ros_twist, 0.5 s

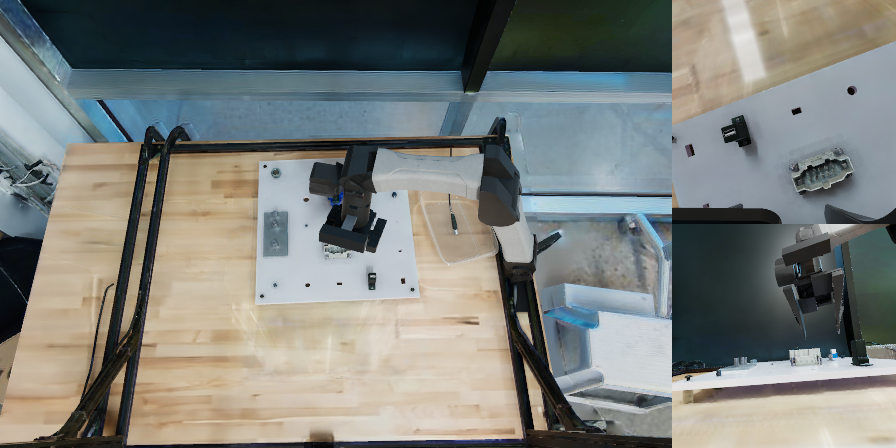R 381 -58 101, 8 43 -90, 95 -32 -7, 71. Camera 423 319 1069, 0 -39 -92, -100 1 -1

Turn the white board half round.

twist: {linear: {x: 0.038, y: 0.008, z: -0.014}, angular: {x: 0.01, y: -0.06, z: 0.26}}
gripper: {position: 0.072}
